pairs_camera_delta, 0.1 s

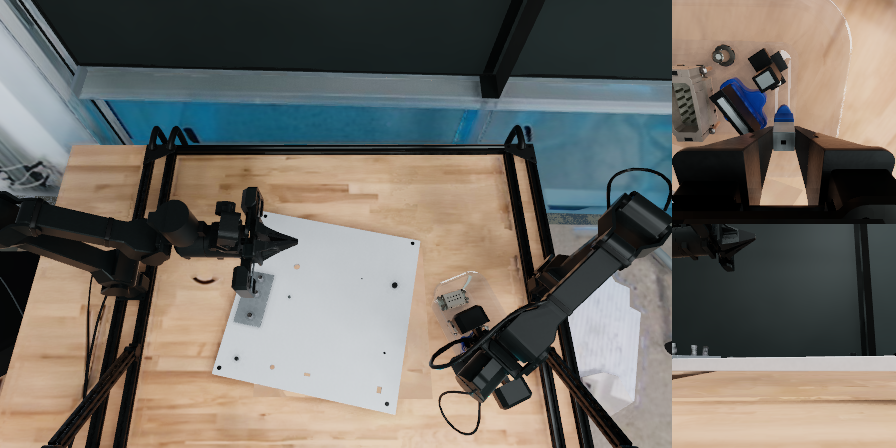R 293 277 940, 1 42 91, 41 83 -38, 16. Camera 1024, 0 -42 -91

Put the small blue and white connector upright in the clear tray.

position x=+0 y=+3 z=+6 rotation rx=+0.0 ry=+0.0 rz=+0.1 grip=-15
